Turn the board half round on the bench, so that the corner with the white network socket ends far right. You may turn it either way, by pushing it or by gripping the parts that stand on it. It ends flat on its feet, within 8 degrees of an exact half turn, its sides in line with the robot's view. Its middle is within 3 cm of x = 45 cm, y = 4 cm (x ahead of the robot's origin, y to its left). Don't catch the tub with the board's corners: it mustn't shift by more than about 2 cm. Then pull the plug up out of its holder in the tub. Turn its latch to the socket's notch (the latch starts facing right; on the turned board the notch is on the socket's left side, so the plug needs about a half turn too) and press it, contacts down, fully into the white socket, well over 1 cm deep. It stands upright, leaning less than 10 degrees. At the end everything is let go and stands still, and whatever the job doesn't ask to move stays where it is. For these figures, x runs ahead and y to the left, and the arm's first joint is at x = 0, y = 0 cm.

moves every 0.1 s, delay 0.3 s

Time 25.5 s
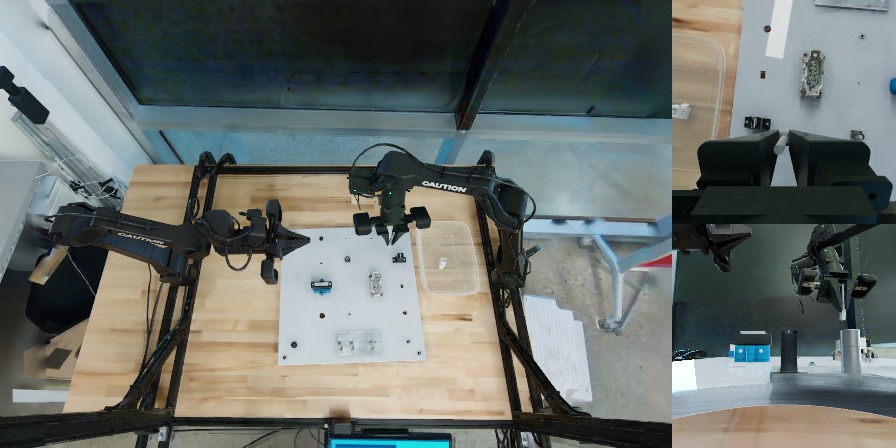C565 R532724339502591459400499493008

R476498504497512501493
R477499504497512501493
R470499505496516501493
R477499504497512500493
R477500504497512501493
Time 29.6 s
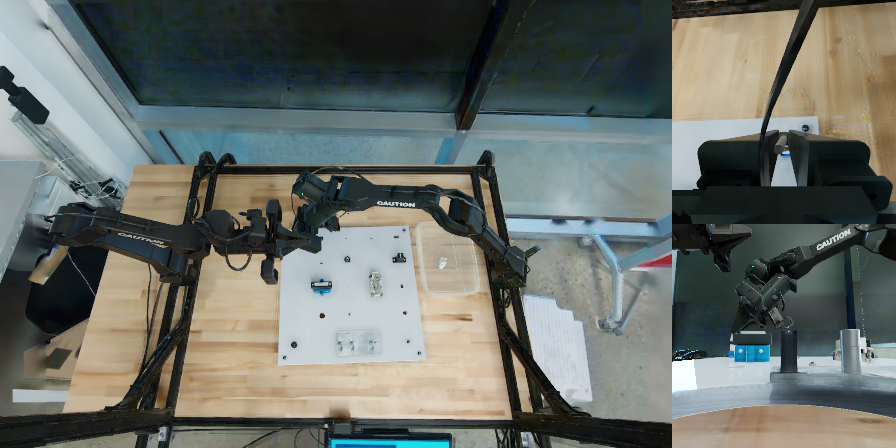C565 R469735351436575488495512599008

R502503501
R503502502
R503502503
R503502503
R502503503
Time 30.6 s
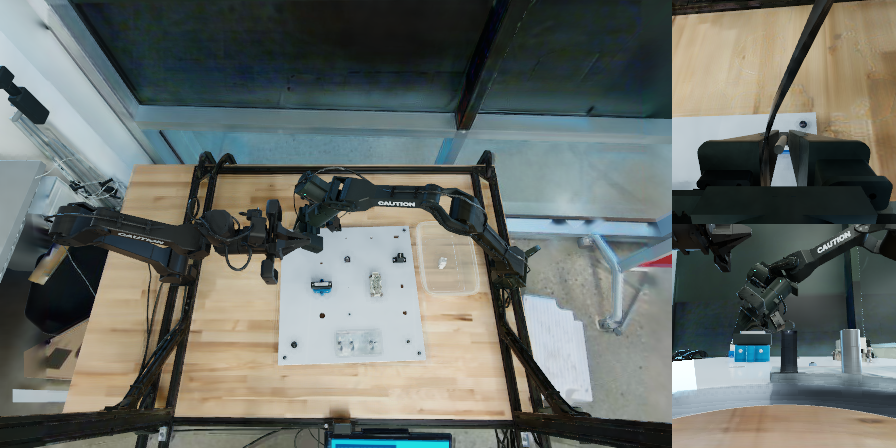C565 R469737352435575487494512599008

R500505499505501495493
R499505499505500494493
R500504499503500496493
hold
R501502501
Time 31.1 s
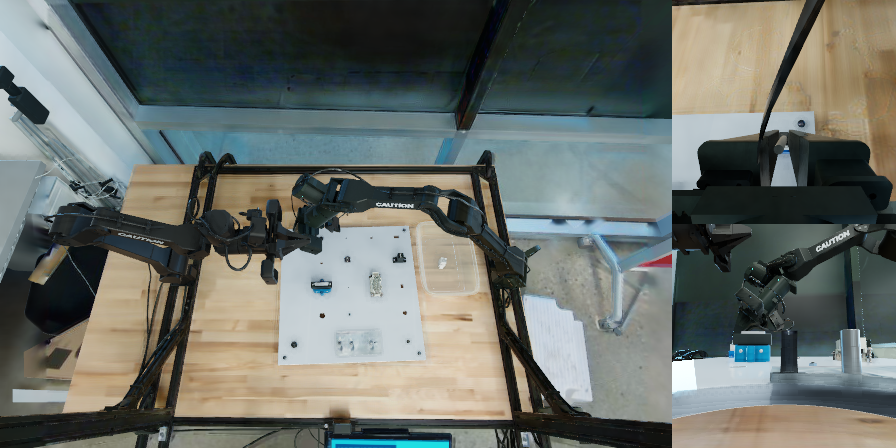C565 R469738352438578491495507600008

hold
hold
R500502500503500498493
R499504500505500495493
R499504499505500495493
R499505500504500497493
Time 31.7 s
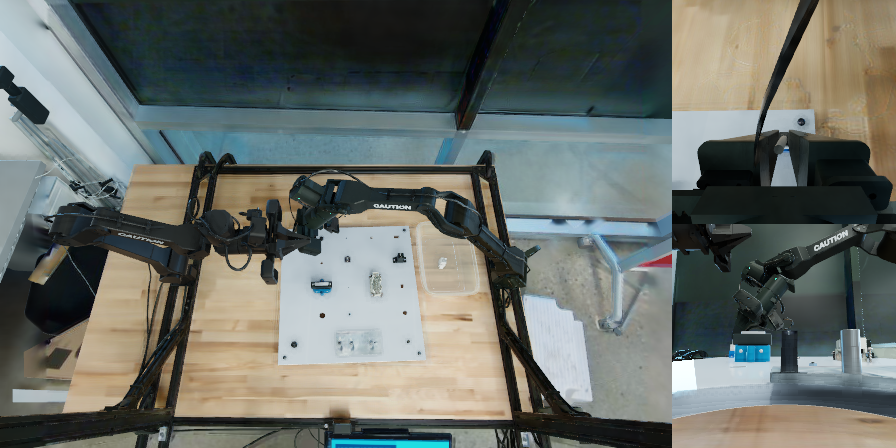C565 R469739351440580493495505600008

R500505500
R500504500
R500503500
R500503500
R500503500
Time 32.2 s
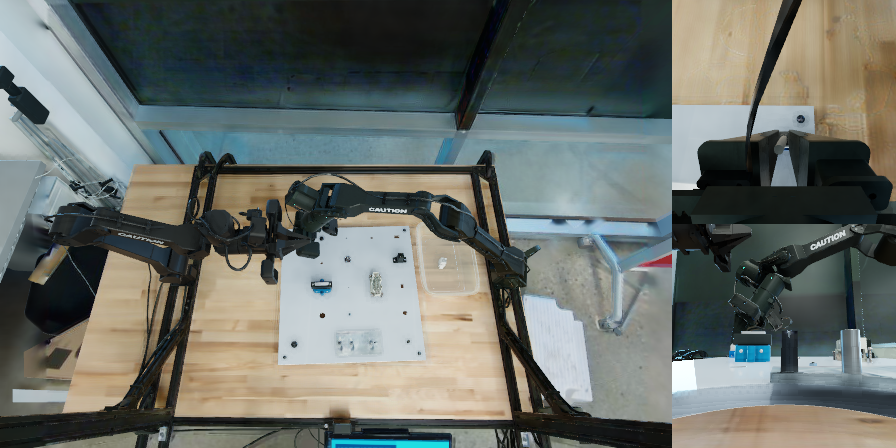C565 R469741351445583498495499600008

R500502500
hold
R500502500
R501503500
R501503500
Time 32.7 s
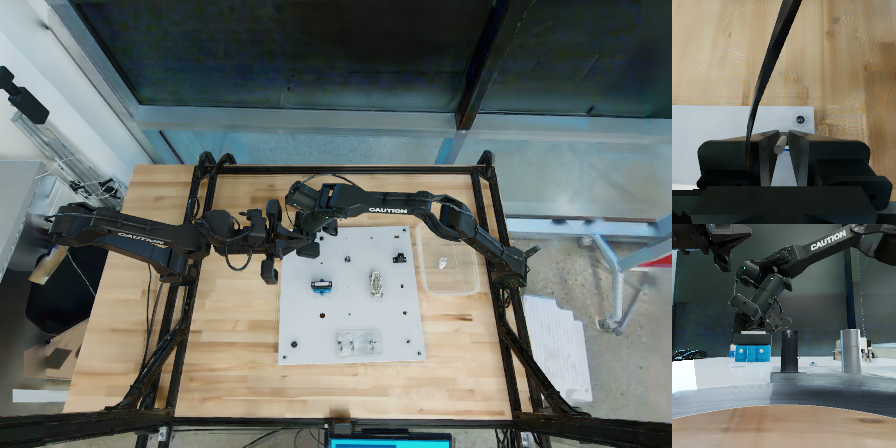C565 R469741351444583498495499600008

R500503500
R500502500
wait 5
R500500500
R500498500
R500498500500500500518
R500499500500500500519
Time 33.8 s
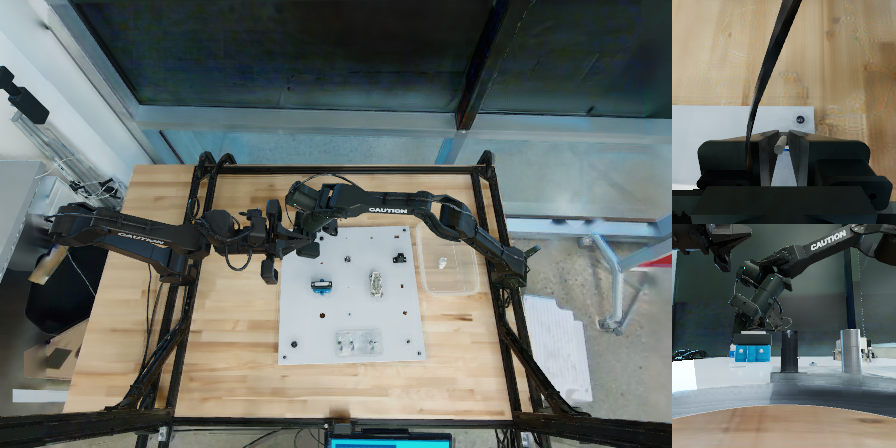C565 R469741351444583498495499600008

R500500500500500500515
R499497500
R499497500
R500497500
R500497500
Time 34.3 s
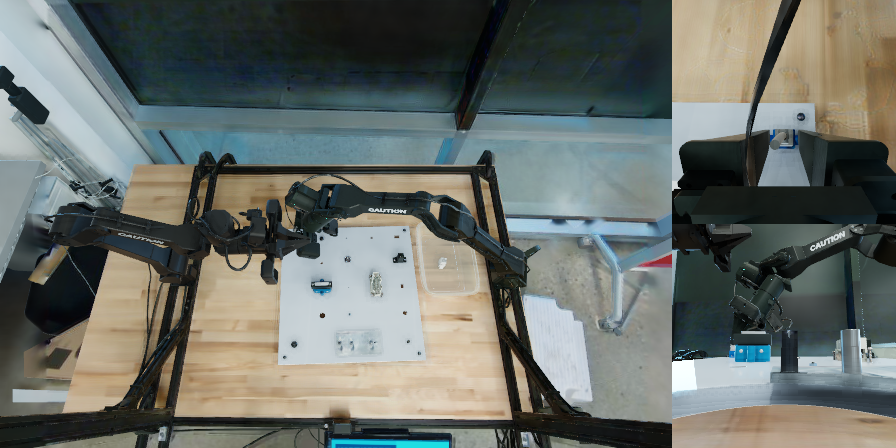C565 R469742351445584498495499600025

R507487500500500500506
R515477500500500500506
R524474500500500501508
R528479500500500501505
R527484500
R521486499500500500505
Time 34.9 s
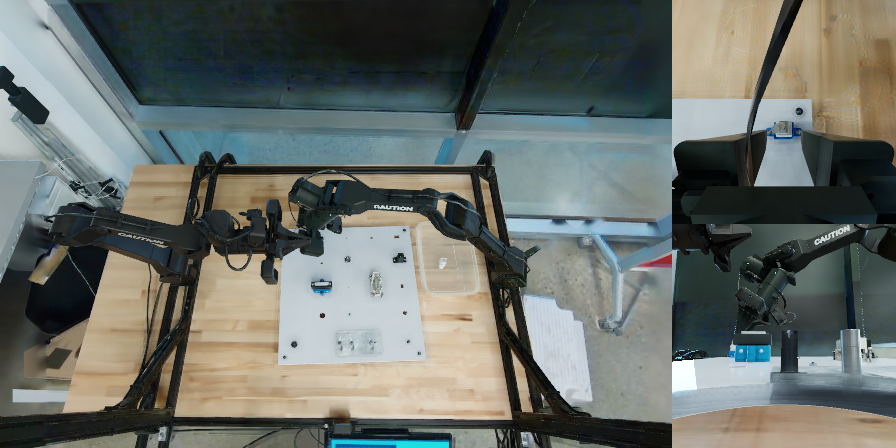C565 R473736351445584498495499600031

R517488499500500500505
R514490500
R511492500
R509494500
R507495499
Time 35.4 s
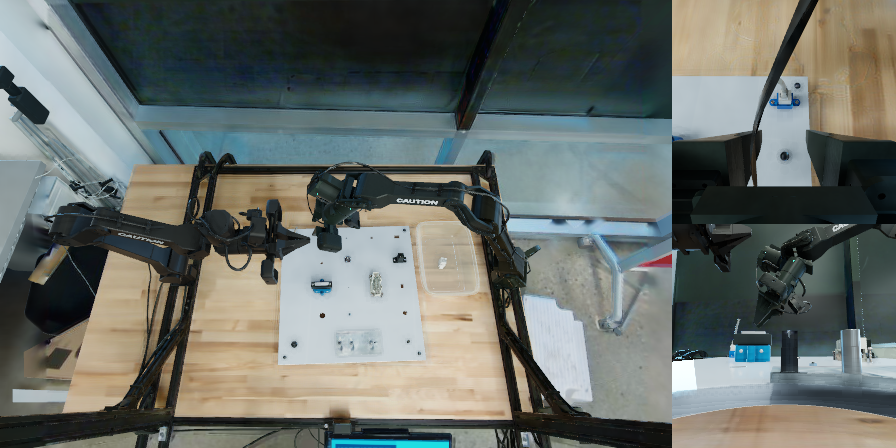C565 R484729351445584498495499600039

R506496499
R505495499
R505495500
R505495500
R504496500
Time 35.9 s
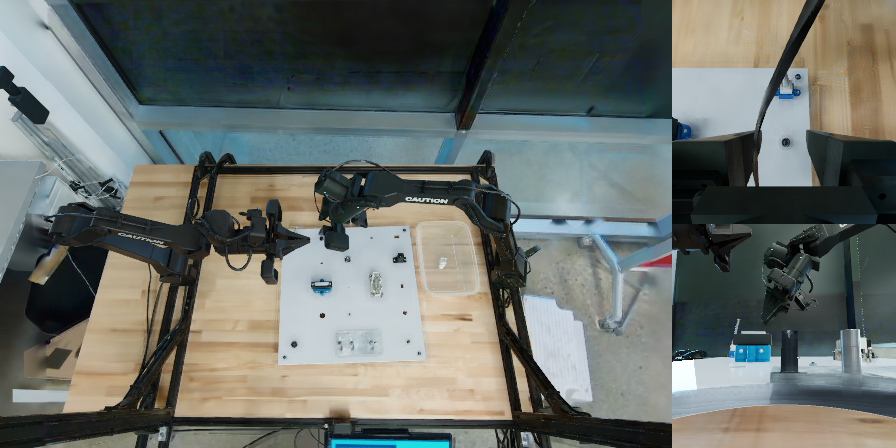C565 R488727351446584498495499600039

R502497500
R500498499
R499497499
R499497499
R499497500
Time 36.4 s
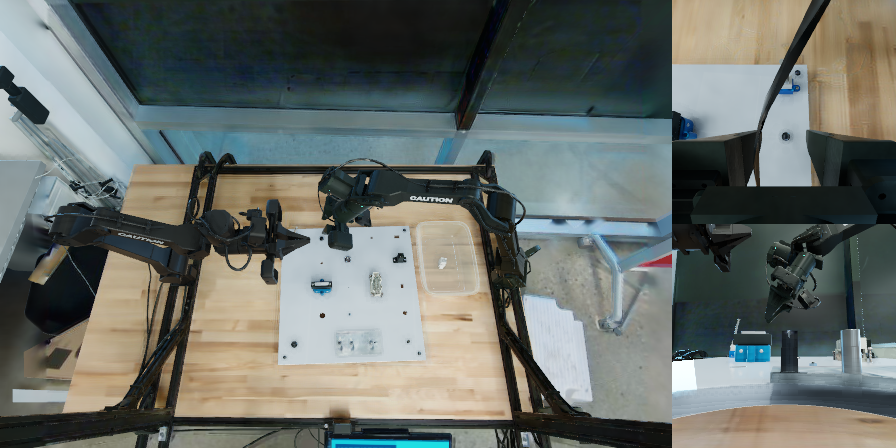C565 R490726351446584498495499600039

hold
hold
hold
hold
hold
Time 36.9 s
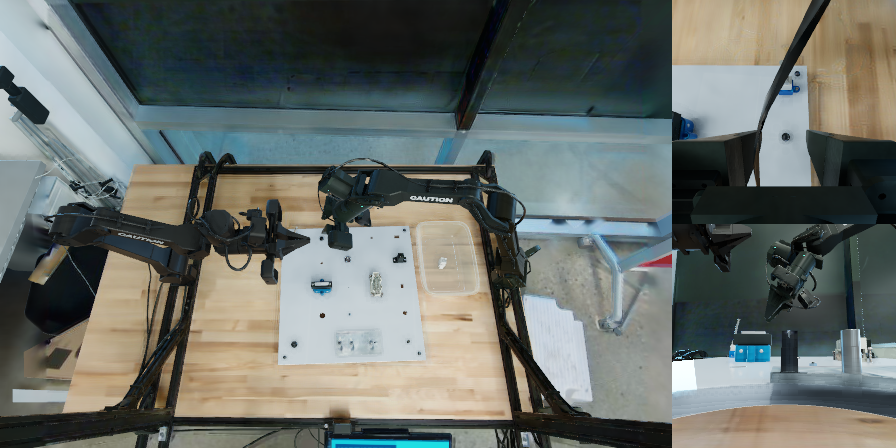C565 R490726351445584498495499600039

hold
hold
hold
hold
hold
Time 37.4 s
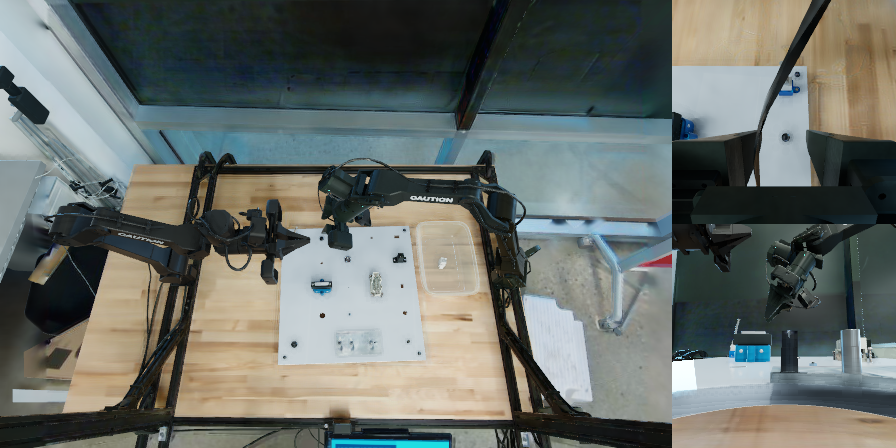C565 R490726351445584498495499600039

hold
hold
hold
hold
hold
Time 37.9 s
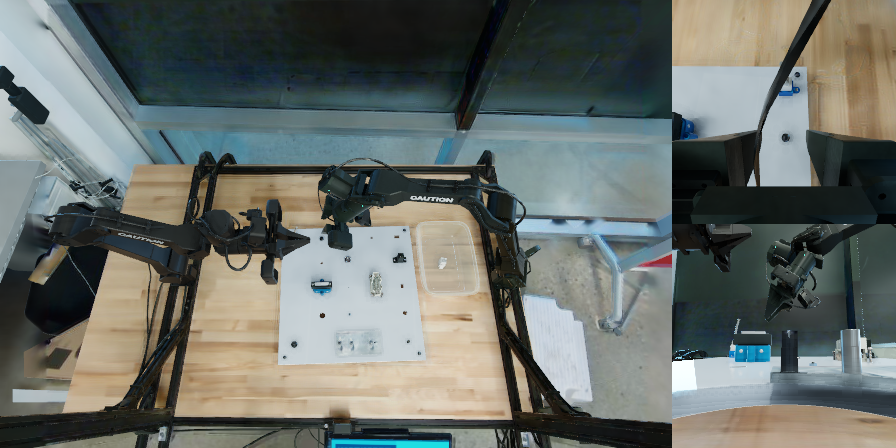C565 R490726351445584498495499600039

done
